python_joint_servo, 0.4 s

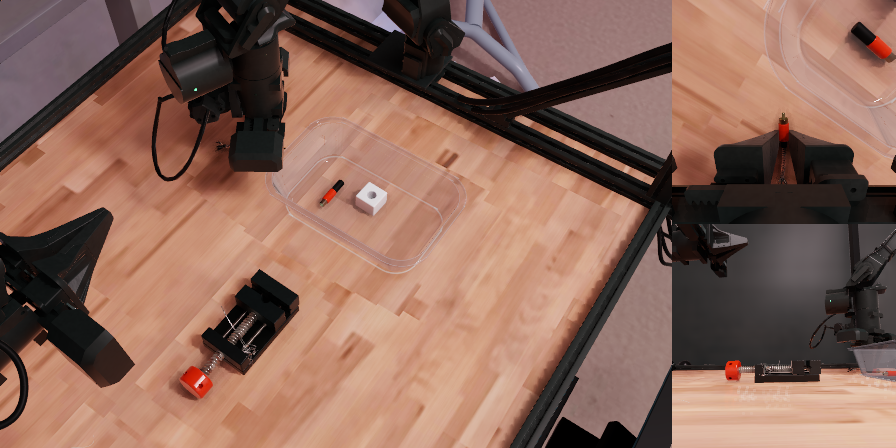R joints -22 94 50 -46 0 34, 239 -93 13, 0 0 -100, 82 57 0, 10. Camera 690 336 740, -46 -32 -83, -57 82 0
arm.servo_j([-0.377, 1.641, 0.877, -0.804, -0.003, 0.593])
arm.gripper.move(0.010)

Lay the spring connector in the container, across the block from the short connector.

arm.servo_j([-0.381, 1.633, 0.903, -0.845, -0.007, 0.588])
arm.gripper.move(0.000)
